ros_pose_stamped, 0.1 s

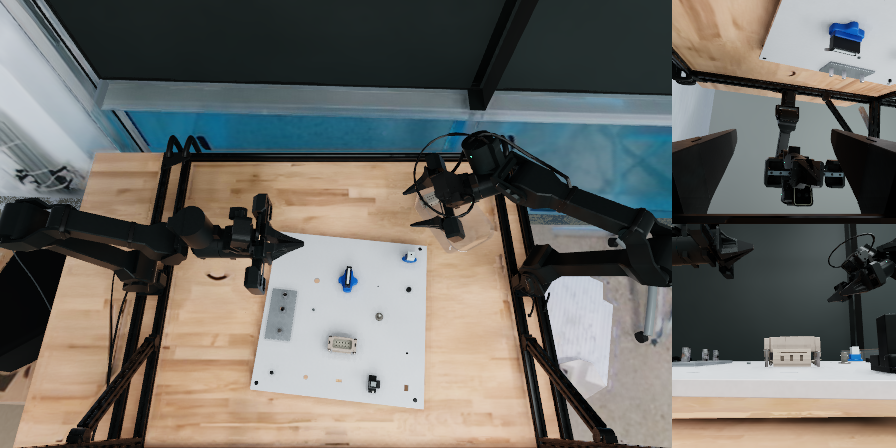R 307 -106 214, 85 11 -51, -18 98 -10, 70. Camera 465 310 1033, 1 -42 -91, -100 -1 0
pose: {position: {x: 0.3068, y: -0.1061, z: 0.2139}, orientation: {x: -0.103, y: 0.863, z: 0.003, w: 0.494}}
gripper: {position: 0.0702}

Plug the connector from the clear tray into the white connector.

pose: {position: {x: 0.2927, y: -0.1228, z: 0.2019}, orientation: {x: -0.122, y: 0.880, z: -0.001, w: 0.460}}
gripper: {position: 0.0650}
